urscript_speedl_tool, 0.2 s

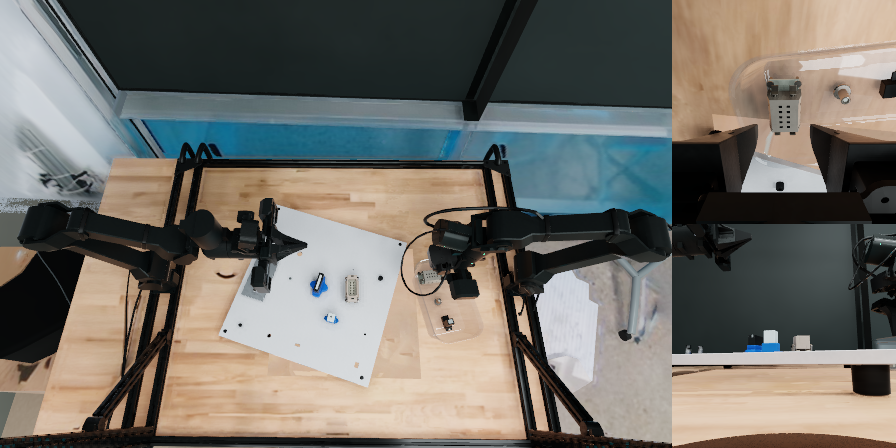R 266 945 319, -25 97 -2, 10 1 -100, 42. Camera 1027, 0 91 42, 100 0 0

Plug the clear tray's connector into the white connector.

speedl(in_tool([-0.002, 0.001, 0.117, 0.00, 0.00, 0.00]), a=5)
rq_move(119)
